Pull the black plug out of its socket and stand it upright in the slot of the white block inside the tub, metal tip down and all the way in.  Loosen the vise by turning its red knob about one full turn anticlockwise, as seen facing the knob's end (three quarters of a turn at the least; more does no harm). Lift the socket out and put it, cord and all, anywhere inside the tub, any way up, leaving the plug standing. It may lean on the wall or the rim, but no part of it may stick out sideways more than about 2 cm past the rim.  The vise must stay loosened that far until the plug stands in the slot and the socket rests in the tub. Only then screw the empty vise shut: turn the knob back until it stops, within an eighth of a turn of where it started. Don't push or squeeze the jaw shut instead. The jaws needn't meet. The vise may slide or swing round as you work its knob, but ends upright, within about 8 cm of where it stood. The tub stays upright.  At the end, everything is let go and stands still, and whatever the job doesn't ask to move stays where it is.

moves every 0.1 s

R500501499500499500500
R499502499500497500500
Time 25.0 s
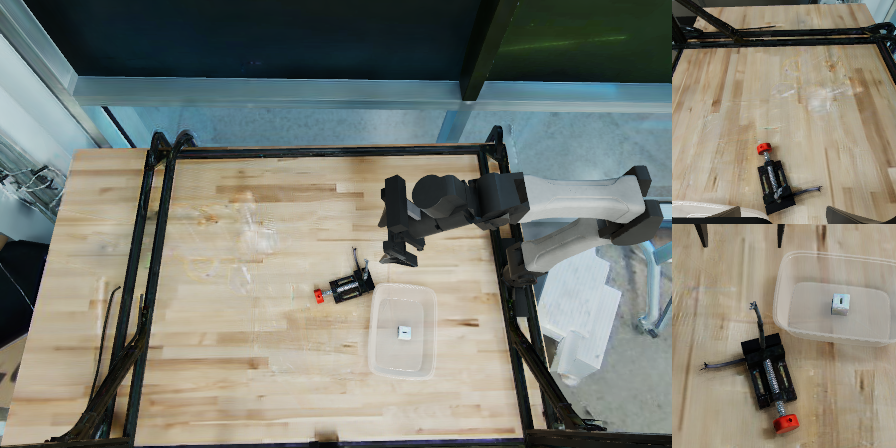C566 R523708334423564498499502600074

R499510498501493500493
R498518496501489500493
R500534496502485499486
R502546498503482497492
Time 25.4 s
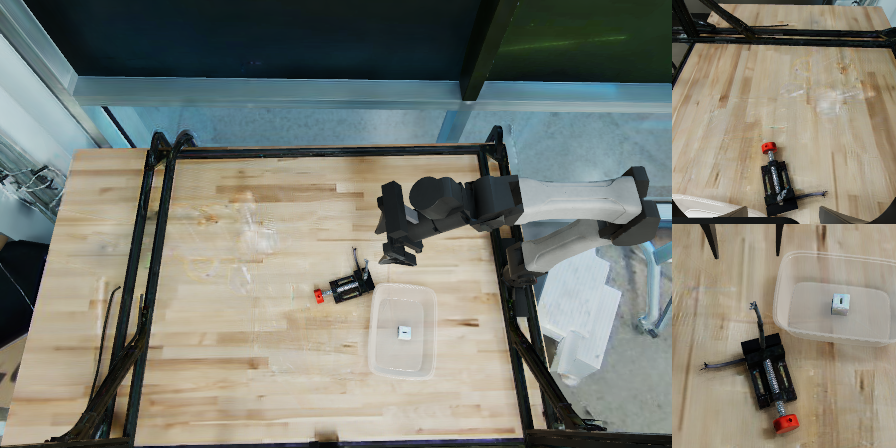C566 R522713333424564491490501599056

R503544498503483497494
R500542497503483498493
R497542496502483499487
R497543497502484498500
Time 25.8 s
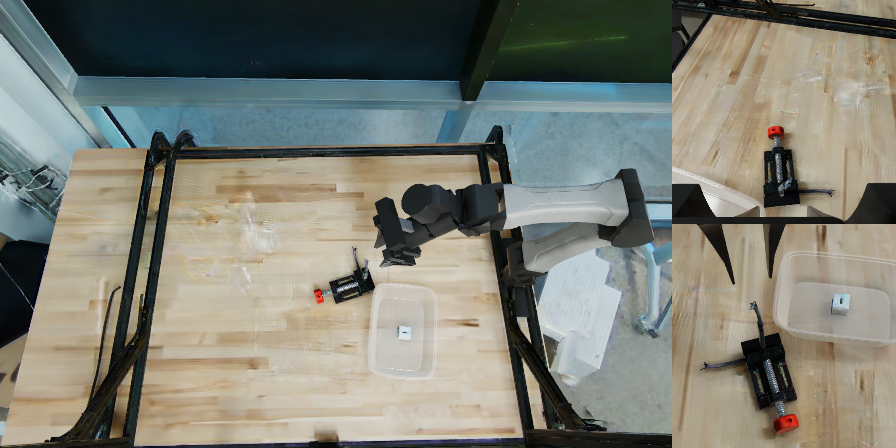C566 R523724332427566483477499597041

R495546497502488497496
R492543496501491497492
R491538496501493498500
R493527497501495499500
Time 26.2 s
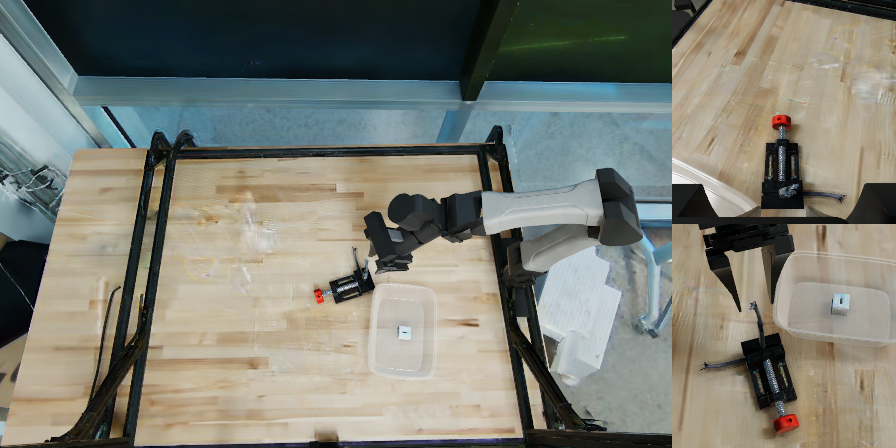C566 R521737332431569477468499595039

R494523497501496499500
R494520497
R494522497
R497524496500498497500
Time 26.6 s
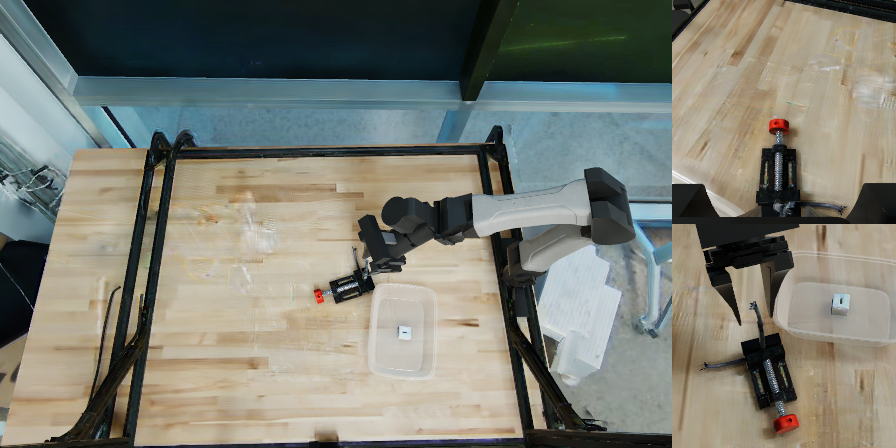C566 R518740332430568477467498594038

R499523495500498497500
R501519496500499497500
R501518496500499497500
R501519496499499496500
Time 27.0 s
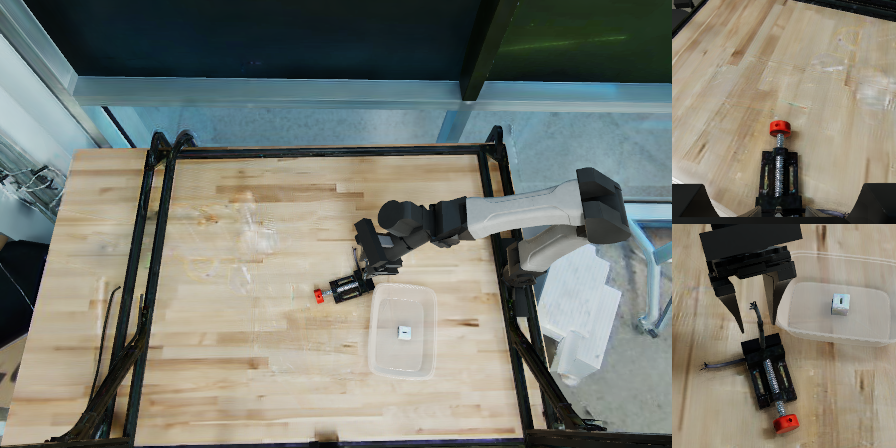C566 R517742331430568476466498594038

R501521496499499495500
R503520496500499495500
R504516496500499496500
R504513496500499497500
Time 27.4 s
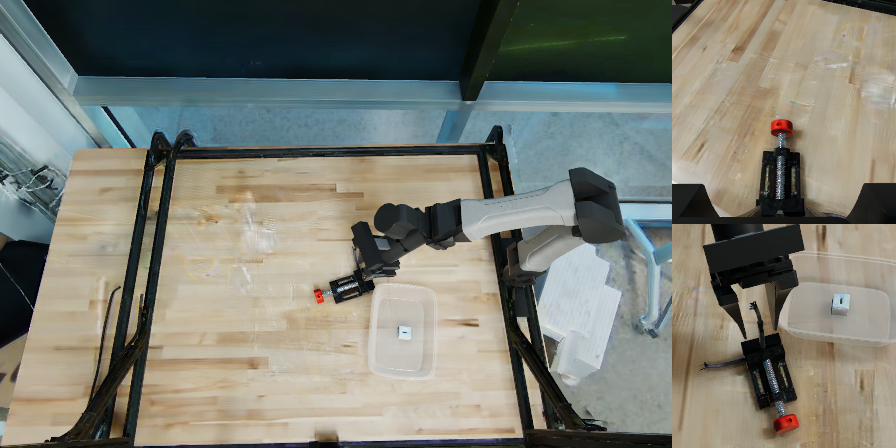C566 R516744330431569476465498594038

R504512498500500497500
R505513498500500496500
R506513498500500496500
R506513499500500496500
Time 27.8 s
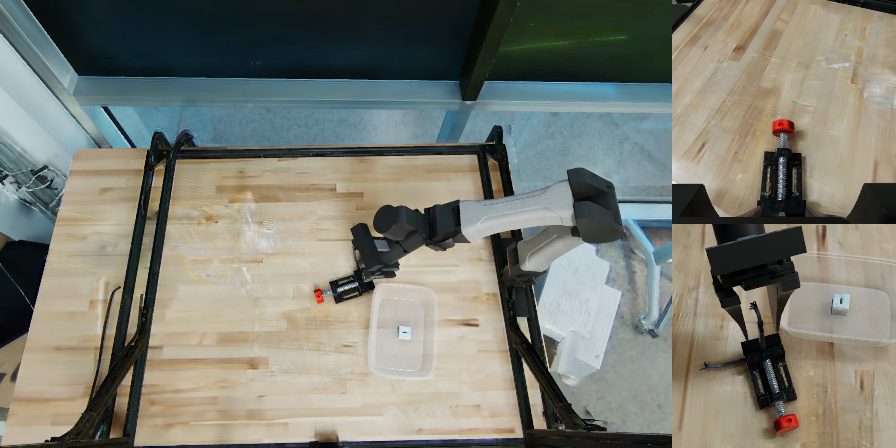C566 R516745330432569476465498594038

R505510500500500497500
R502505501
hold
hold
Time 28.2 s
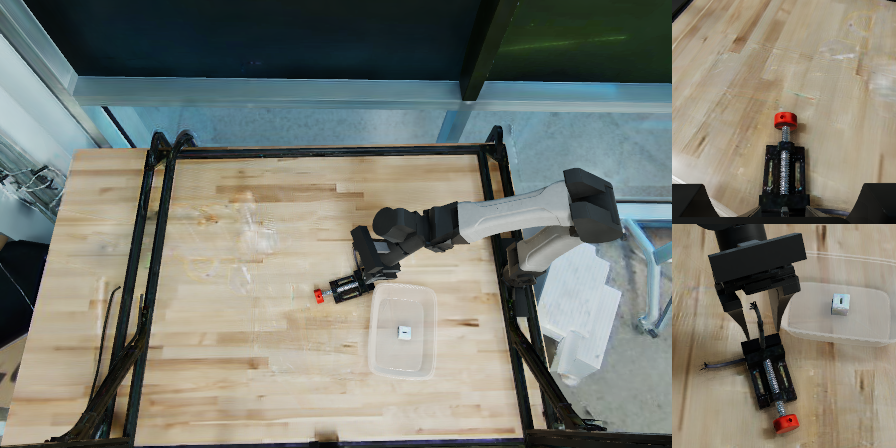C566 R517747330434571475465499594038

hold
R500499501500500500461
R500499501500500500461
R500499501500500500475
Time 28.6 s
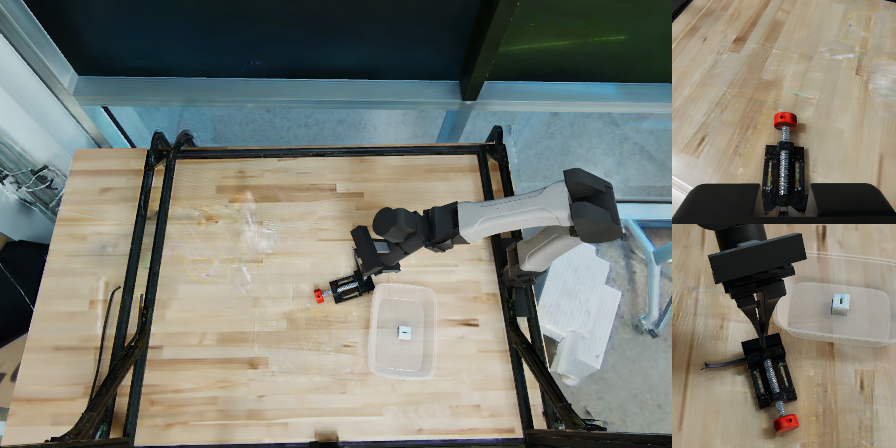C566 R517747330434571476465499594005

R500499500500500500495
R500499500500500500495
R500499500500500500495
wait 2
R499498500
R498498500
R496495500
R493492500
R491488500
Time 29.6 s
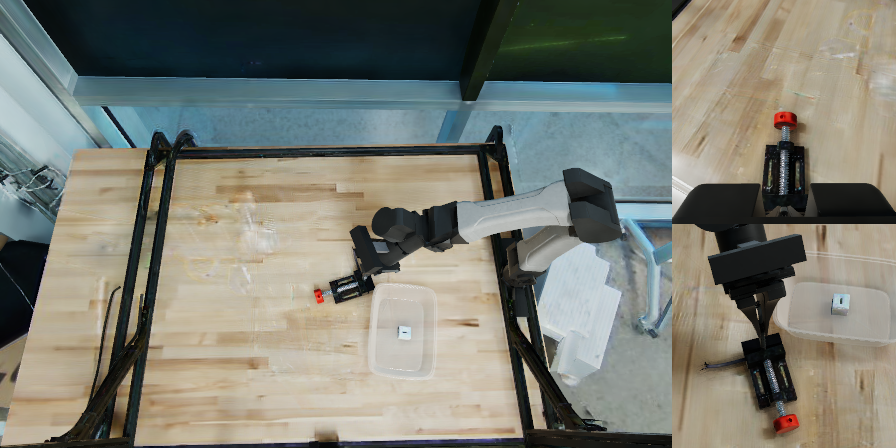C566 R517747330435572475465500594005

R490484500
R490479500
R490475500500500503495
R492475500500500504495
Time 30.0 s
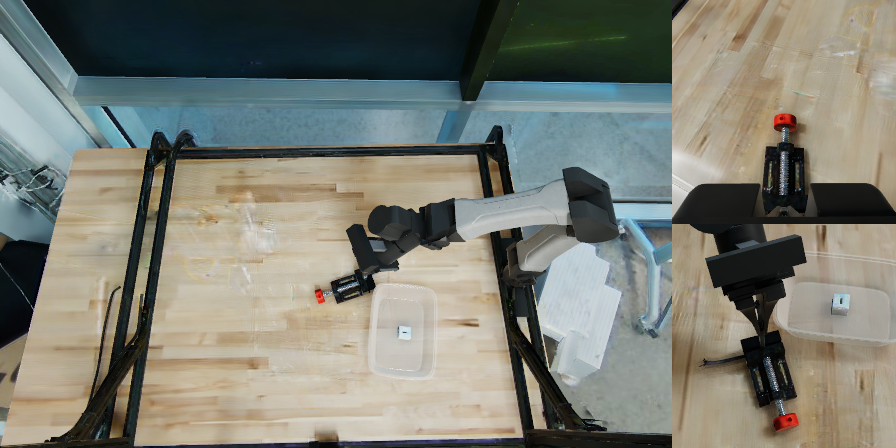C566 R517745330437574476465501594005

R492474500500500505495
R491476500500500506495
R494480500500500505495
R498485500500500503495
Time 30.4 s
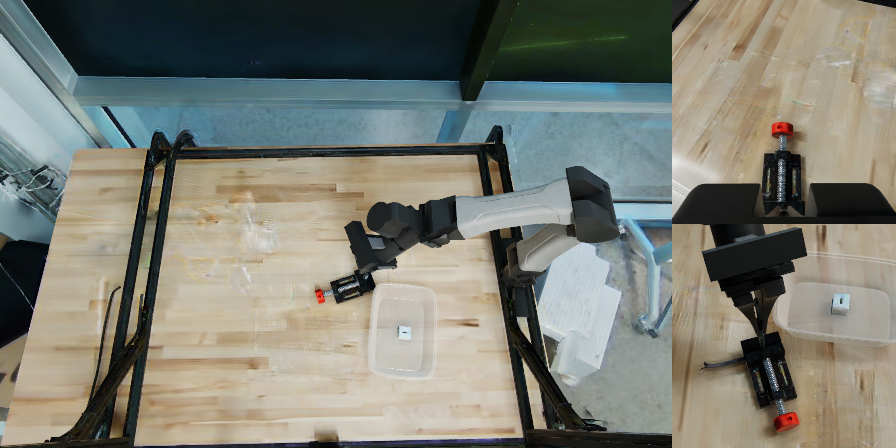C566 R515742330435572476465500594005

R499487500
R499487500
R498486500500500503495
R497488500500500503495
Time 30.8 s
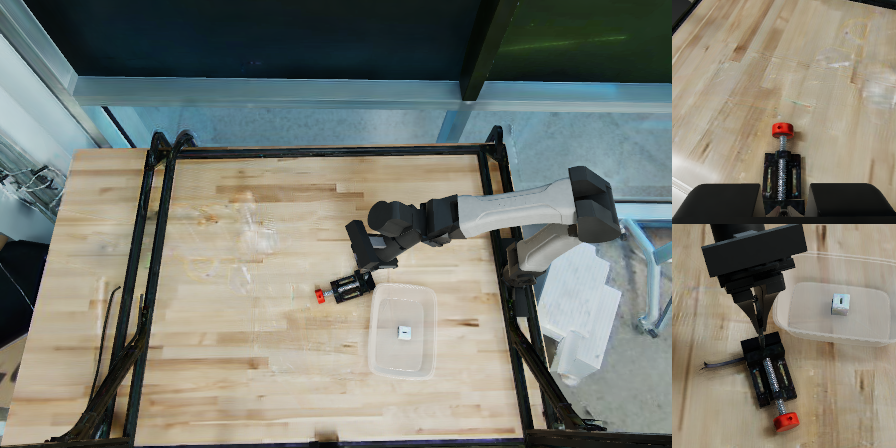C566 R515741330435572476465500594005

R498492500
R500498499
R501501499
R501502500
R501502500
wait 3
R501501500500501500495
R502501500500503500495
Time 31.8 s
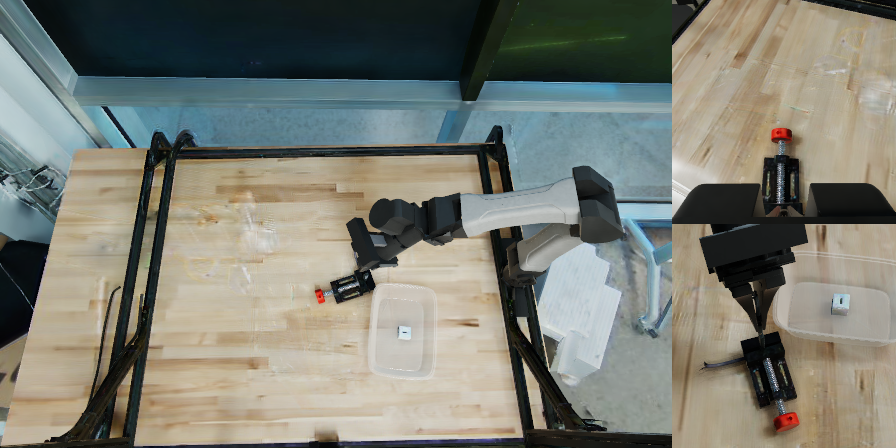C566 R515738330433571476465499594005

R506501496500508500495
R510501492500512500495
R520505482499517499495
R525509477499522499495
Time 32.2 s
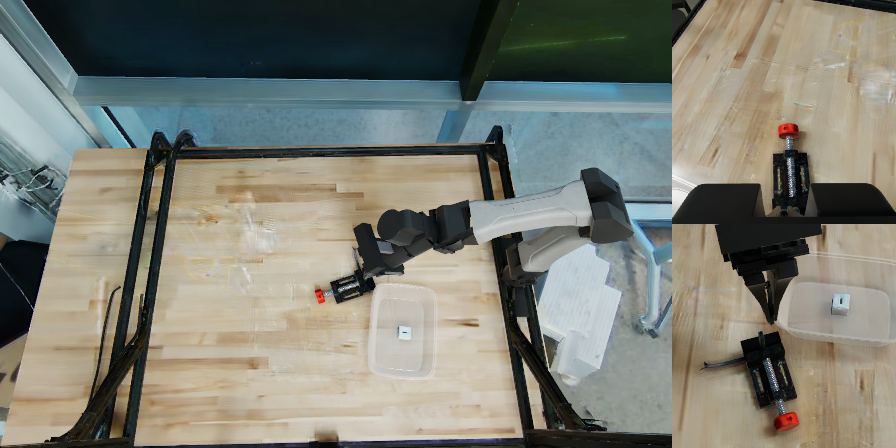C566 R519738325432571481473500596005

R518509485500519499495
R518509487500521500495
R519509486500523500495
R520509486501522500495
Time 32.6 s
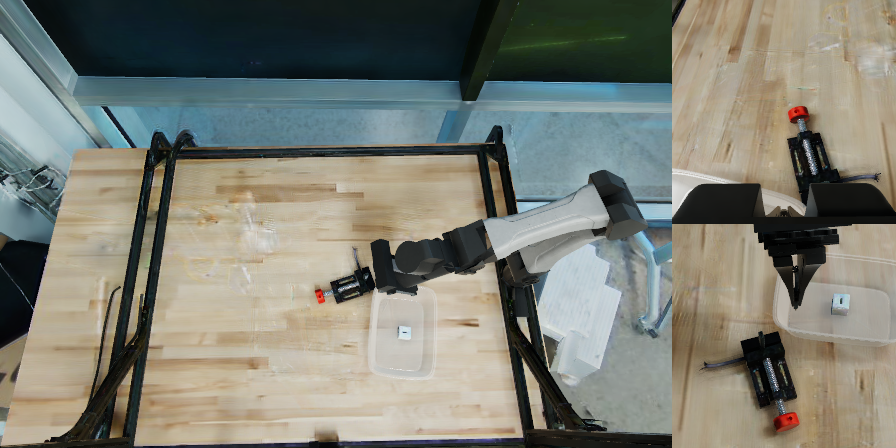C566 R526740317431572491489501599005

R522511480500520500495
R523514482501522499495
R522516487501520498495
R522520484501516499495
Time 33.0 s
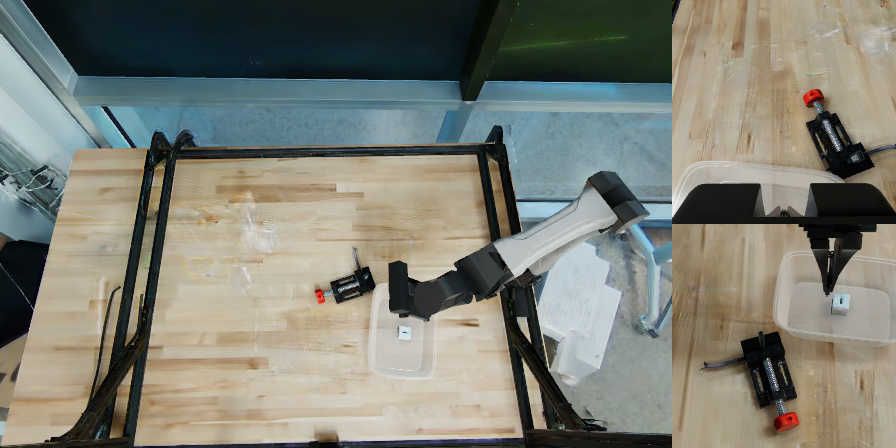C566 R532741307430571500502502600005

R518523486501514500495
R516525489501512500495
R512526490501508499495
R508525495501507500495
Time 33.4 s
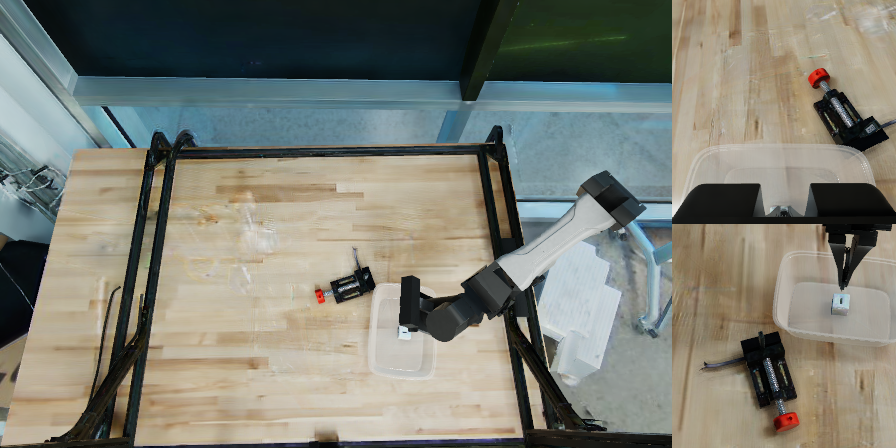C566 R538747302431572505509502600005

R505523497501505500495
R503520496501503501495
R501516496
R500512497
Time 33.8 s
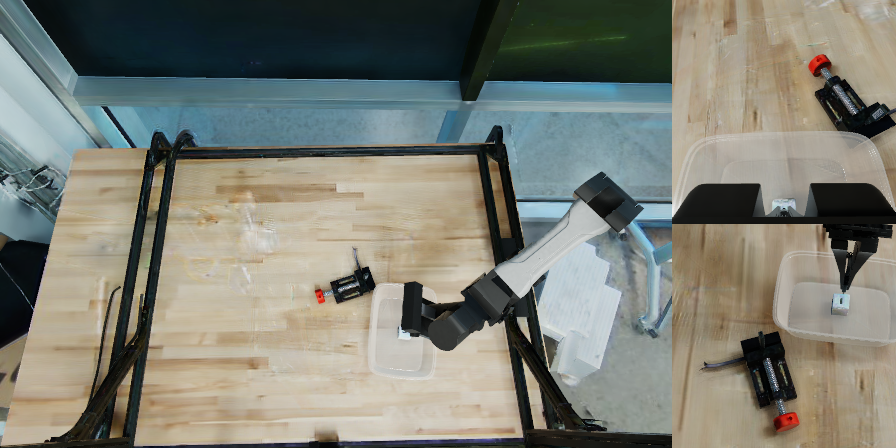C566 R539751301431572506511502599005

R500513498501501501495
R501514499
R502516500502500499495
R503516500
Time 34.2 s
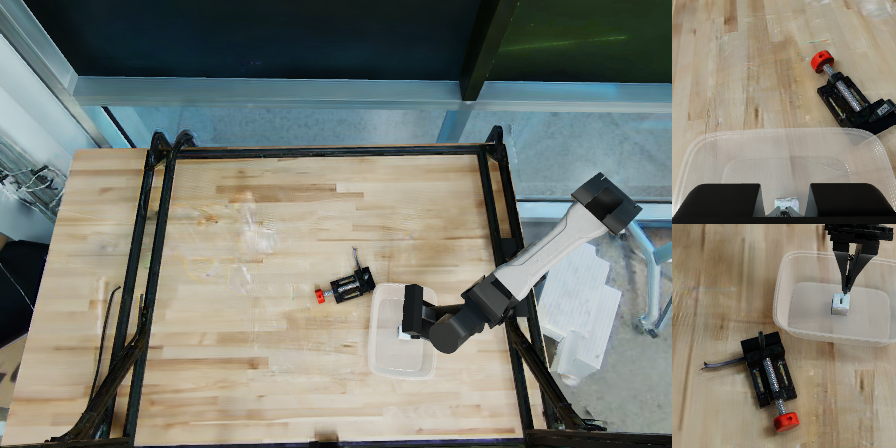C566 R540753300431572506511502599005

R502513501
R501512501
R501510501
R501509501
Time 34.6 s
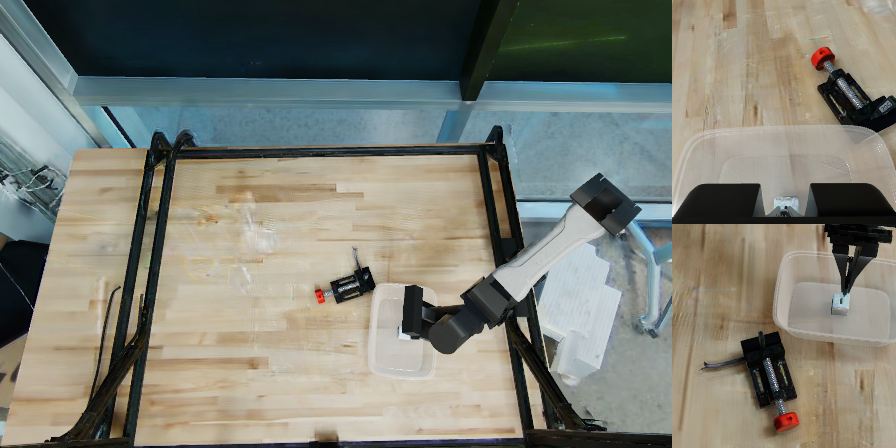C566 R540754300431572506511502599005

R501509501
R501509501
R501509501
R501507501
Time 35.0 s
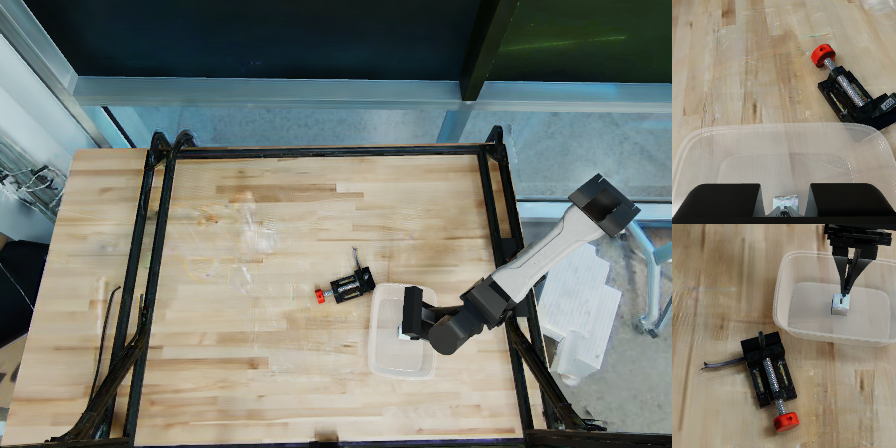C566 R540755300432573507511501599005

R500504501
hold
hold
hold
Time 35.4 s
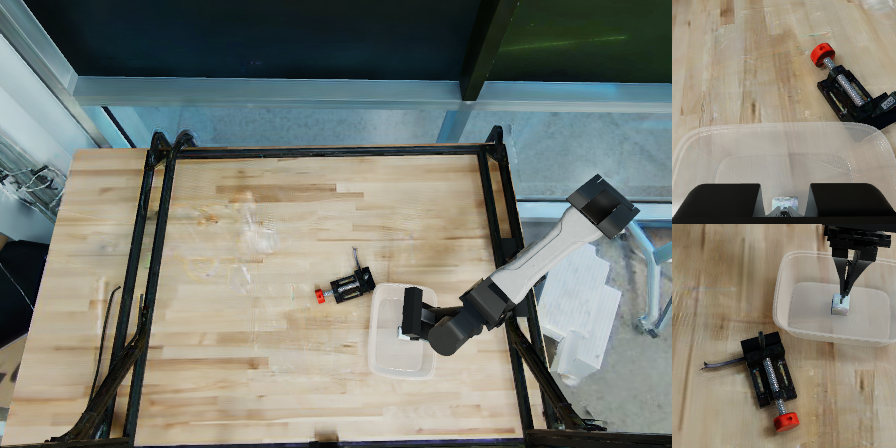C566 R540756300431572507512501599005

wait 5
R500501501
R500502501501499499495
R500504502
R500504502
R500504501
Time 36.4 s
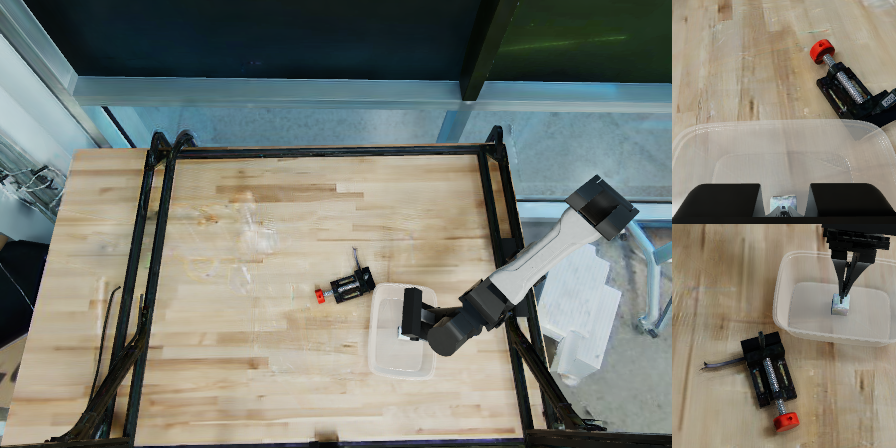C566 R540757301432573508512500599005

R499503501
R498502500
R498501500
R498500500
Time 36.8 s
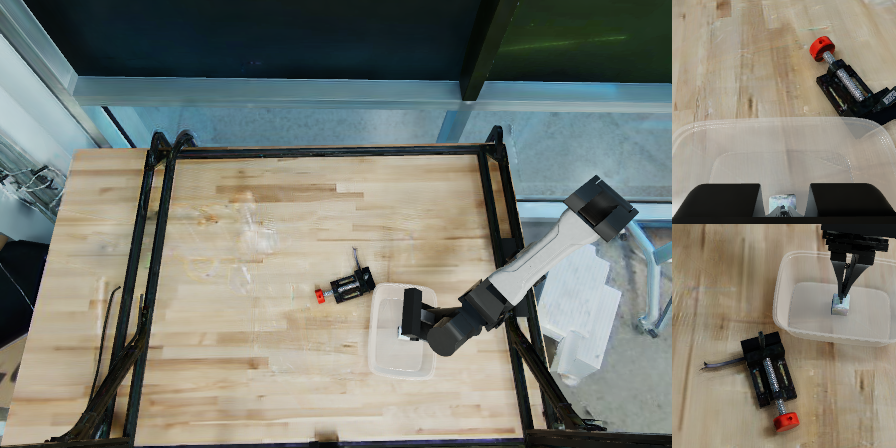C566 R541758301432573508512500599005

R498499500
R498499500
R498499500
hold
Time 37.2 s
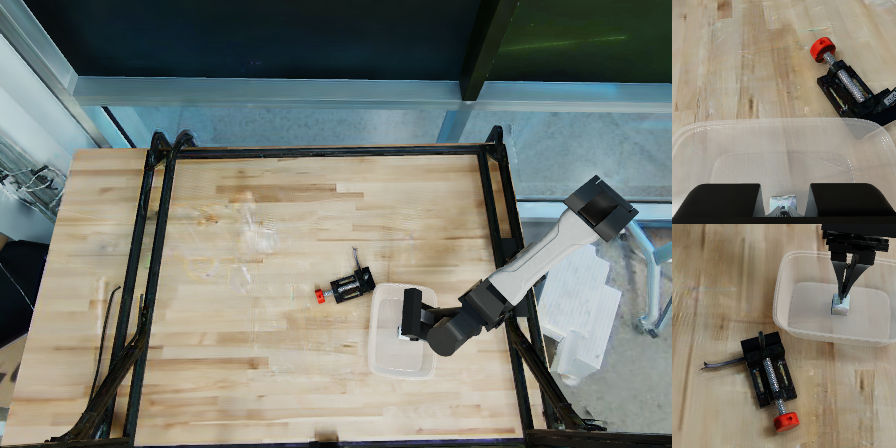C566 R540758301432572508511500599005

hold
hold
R499500499
R500501499
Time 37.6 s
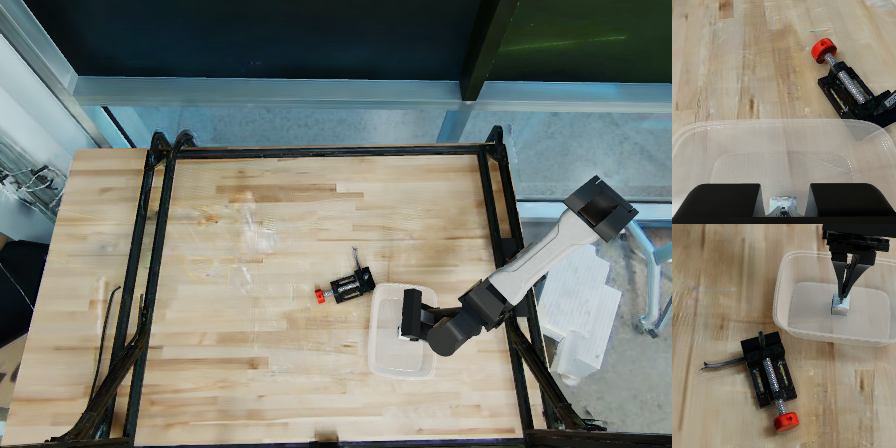C566 R540758301431572508511499599005

R500502499
R500503500
R500504500
R501505500
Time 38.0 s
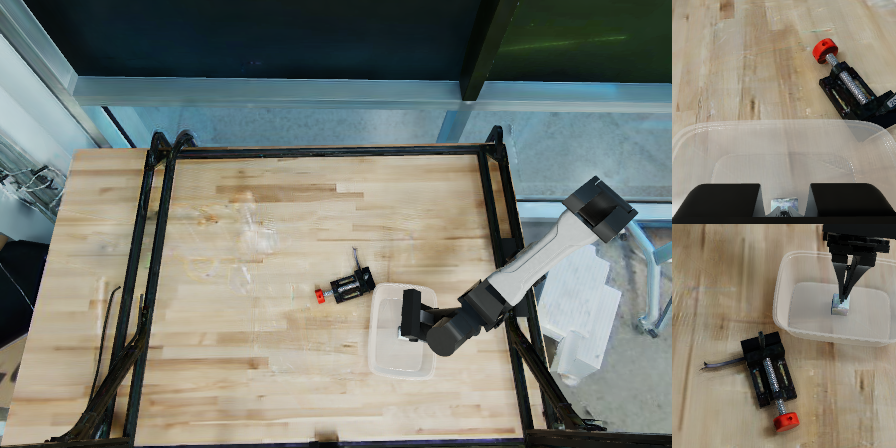C566 R540758300431572507510500599005

R501506500
R501506500
R501505500
R501504500
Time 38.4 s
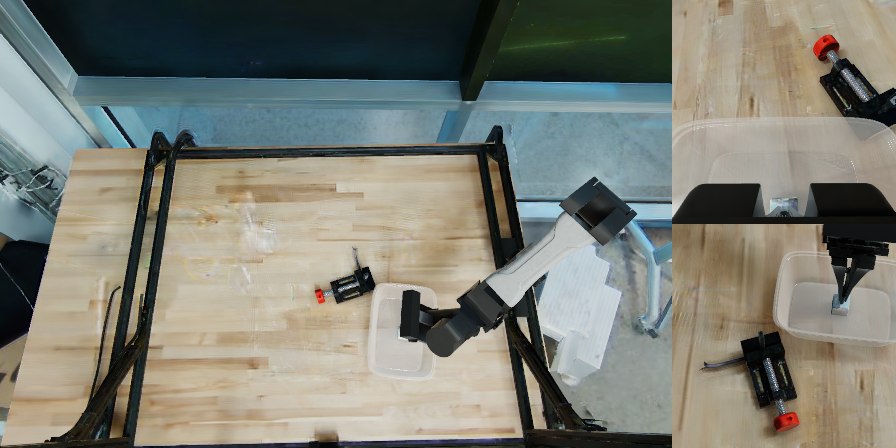C566 R540760301431572507510500599005

R501503500
R501502500
R501502500
hold
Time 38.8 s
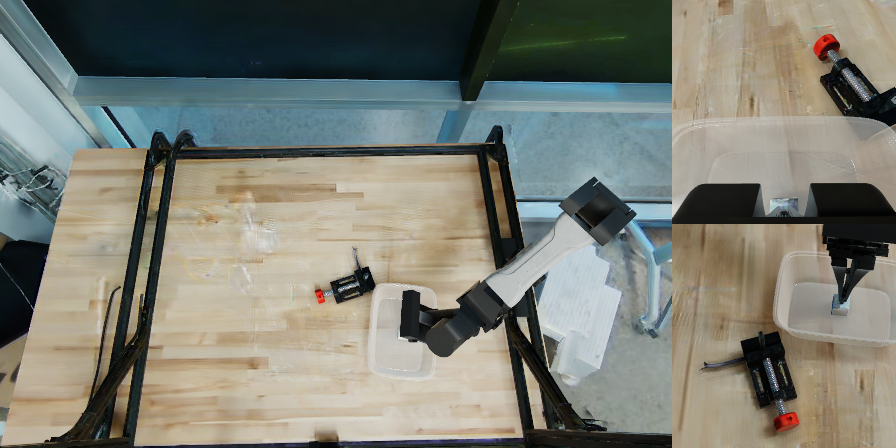C566 R540760300431572507510500599005

hold
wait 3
R501502501
R501503501
R501502501500500500540
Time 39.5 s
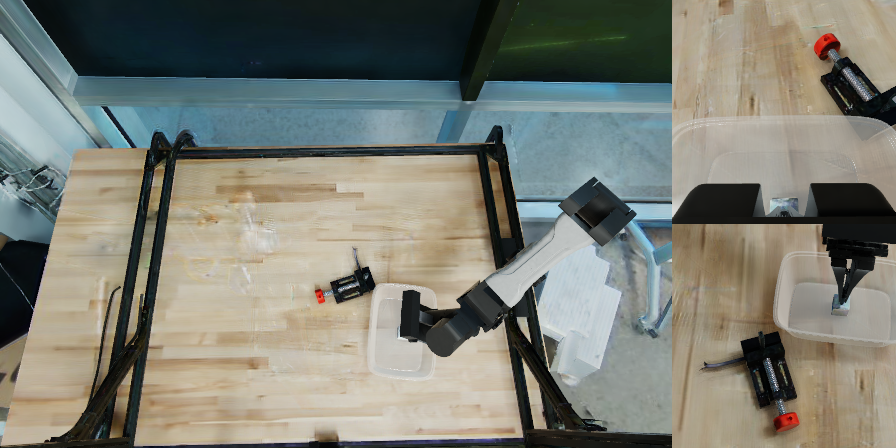C566 R540760300431572507510500599005

R501502501501499499540
R501502501501499499540
R500501500501500500521
hold
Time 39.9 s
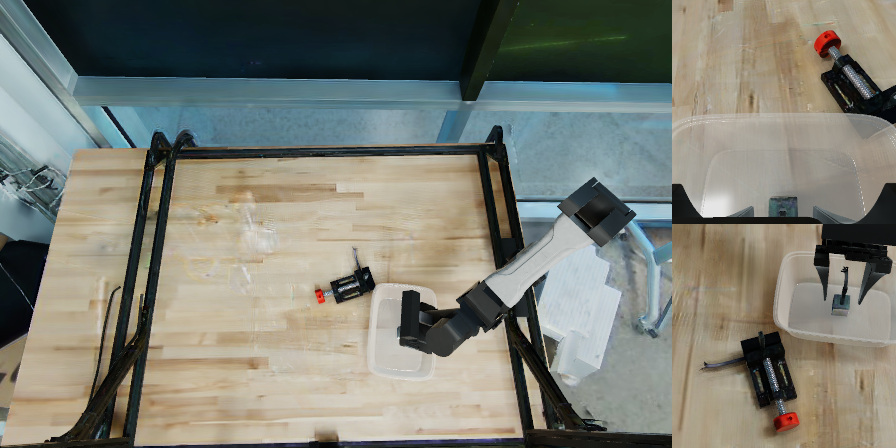C566 R540761301432573507510500599052

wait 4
R499498501
R499496501
R500493502
R500490502501500499500
R503481503
